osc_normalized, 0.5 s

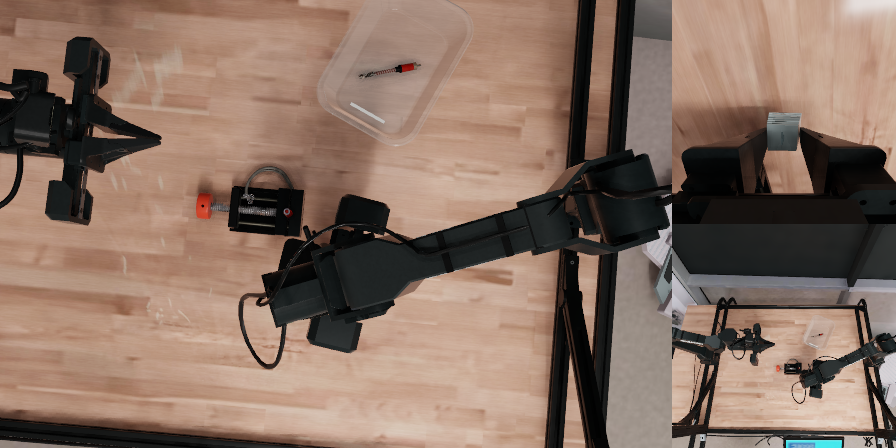R 331 124 55, 11 -2 -99, 14 99 0, 29. Camera 336 136 1054, 1 -7 -100, -100 -10 0

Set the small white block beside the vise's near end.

[-0.044, -0.313, -0.033, -0.002, 0.000, 0.179, 1.00]
